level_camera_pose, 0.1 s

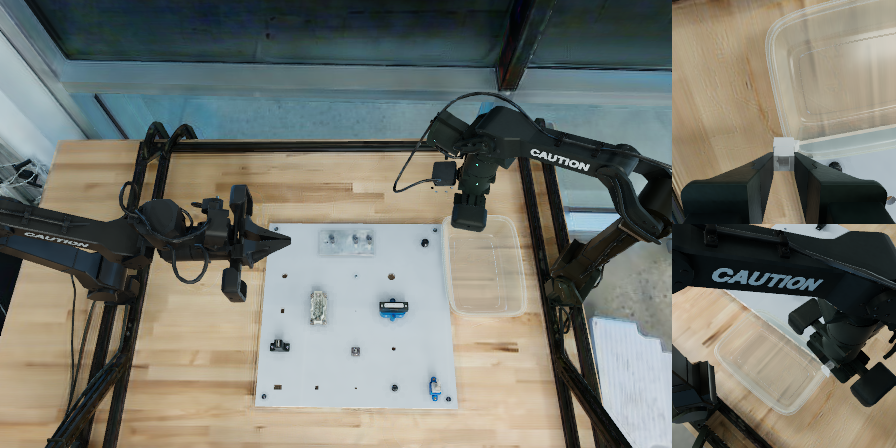R 247 895 467, 1 100 -1, -21 0 -98, 16. Camera 1013, -2 90 43, 100 2 0
R562724367501600499479500402016

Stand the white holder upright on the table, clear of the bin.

R560725375501600500479500402000
